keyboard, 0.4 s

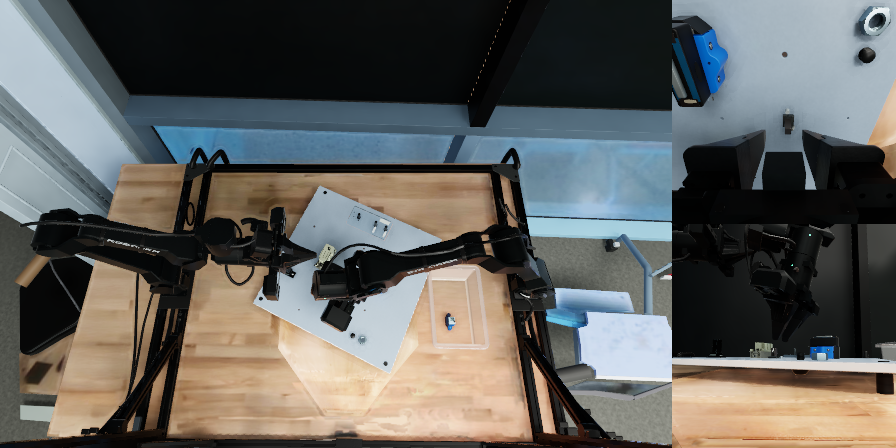R 10 981 264, -25 96 12, -46 -1 -89, 35. Camera 1056, -1 91 42, 100 1 0

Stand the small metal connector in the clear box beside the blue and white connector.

> a8 f17 i1 e1 x1
